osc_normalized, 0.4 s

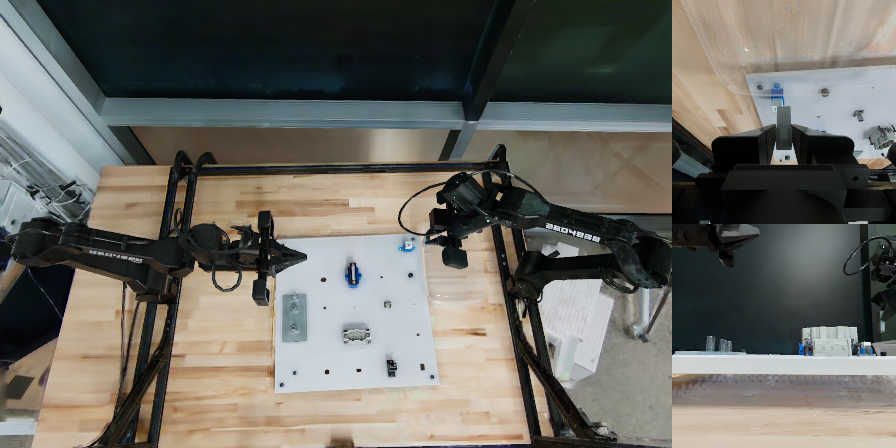R 244 -94 121, 55 -1 -84, 3 100 1, 16. Camera 479 293 1059, -1 -42 -91, -100 1 0

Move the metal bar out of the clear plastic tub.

[0.567, -0.357, -0.026, 0.005, 0.010, -0.144, 1.00]
